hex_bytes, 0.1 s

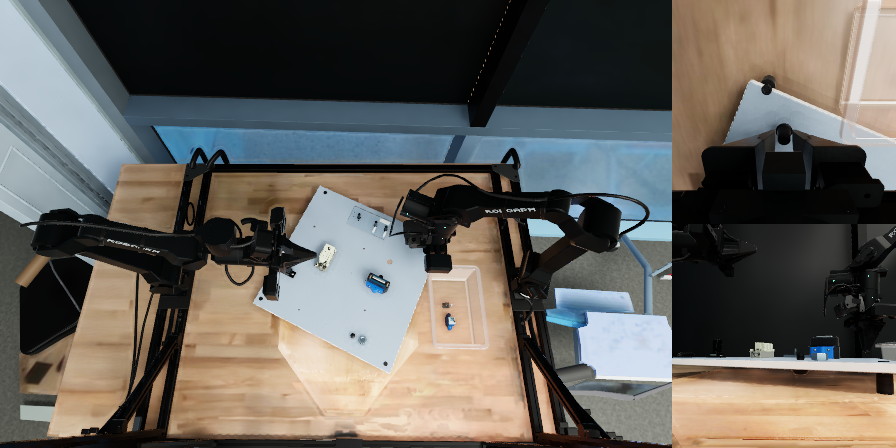R 234 992 394, -6 100 0, -2 0 -100, 15. Camera 1056, -1 91 42, 100 1 0

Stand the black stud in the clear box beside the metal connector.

8068067DC800800800FFF
